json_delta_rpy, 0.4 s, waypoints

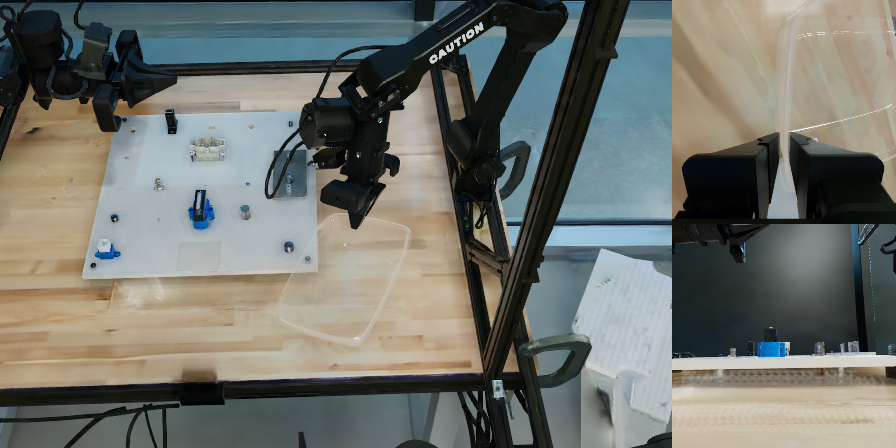R 216 134 95, 12 36 -93, 45 81 37, 5. Camera 274 914 1015, -2 -64 -76, -100 3 0

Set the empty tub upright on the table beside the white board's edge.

{"arm": {"position": {"x": 14.8, "y": 51.4, "z": 0.2}, "rotation": {"roll": -2.5, "pitch": -5.3, "yaw": -28.6}, "grip": 0.00}}
